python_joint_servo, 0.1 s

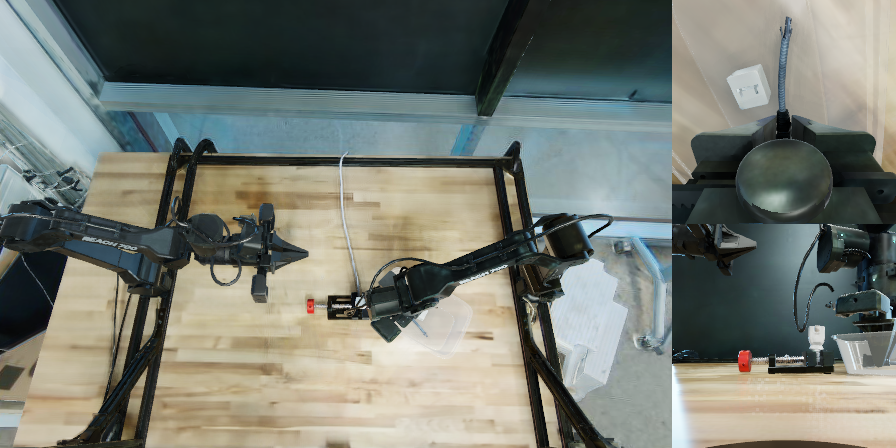R joints 12 106 66 -49 4 58, 315 58 24, 2 -6 -100, 71 70 -3, 14. Camera 472 295 1025, 1 -42 -91, -100 -2 0
arm.servo_j([0.214, 1.856, 1.149, -0.857, 0.069, 1.007])
arm.gripper.move(0.014)

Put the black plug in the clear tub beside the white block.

arm.servo_j([0.212, 1.866, 1.153, -0.859, 0.068, 1.005])
arm.gripper.move(0.025)
